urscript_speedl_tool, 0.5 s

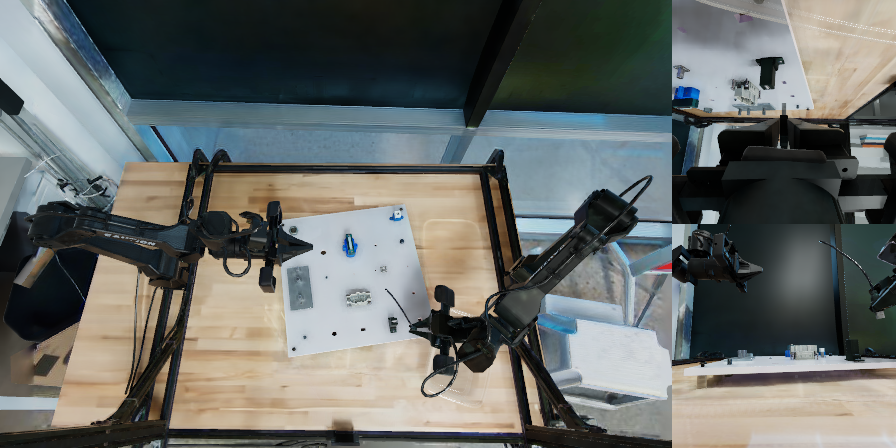R 178 906 152, -79 60 12, -12 4 -99, 7. Camera 1034, 0 91 42, 100 0 0

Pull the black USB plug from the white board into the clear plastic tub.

speedl(in_tool([0.086, 0.075, -0.126, 0.56, 0.63, 0.61]), a=5)
rq_move(255)
